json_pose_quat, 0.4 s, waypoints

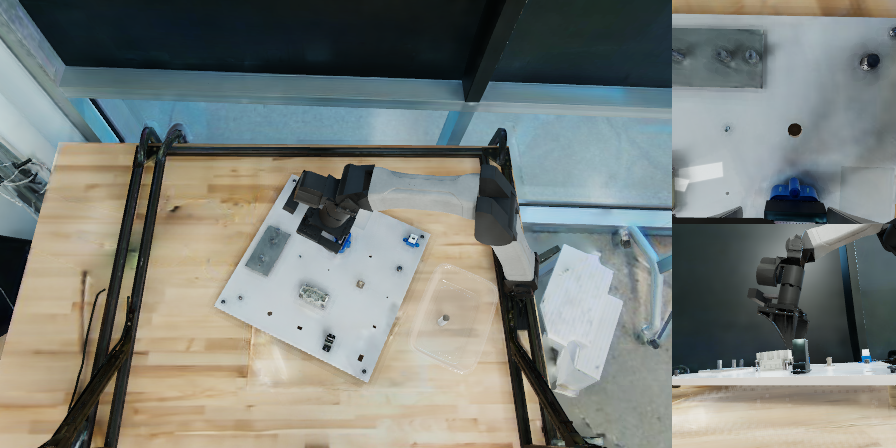R 422 -98 84, 26 -9 -96, -41 -91 -2, 74. Camera 449 296 1067, -2 -40 -92, -100 0 2
{"arm": {"position": [0.422, -0.098, 0.084], "rotation": [0.019, 0.968, -0.208, 0.136], "gripper": 0.074}}

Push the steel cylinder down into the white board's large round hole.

{"arm": {"position": [0.414, -0.100, 0.102], "rotation": [0.029, 0.970, -0.218, 0.106]}}
